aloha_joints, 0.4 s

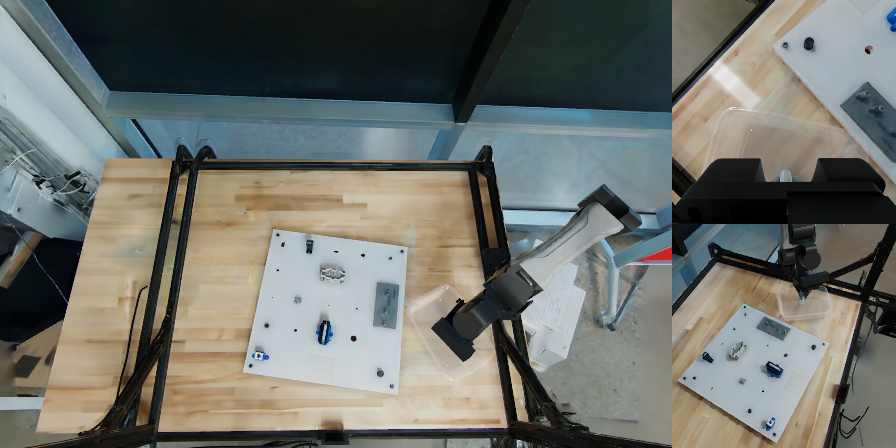R joints 36 62 38 -42 -2 -4, 164 124 76, 31 28 -91, 66 -75 0, 13. Camera 482 261 1052, -3 -39 -92, -100 1 3
[0.630, 1.080, 0.667, -0.728, -0.041, -0.076, 0.18]

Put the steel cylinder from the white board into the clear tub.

[0.638, 1.066, 0.572, -0.601, -0.032, -0.063, 0.00]
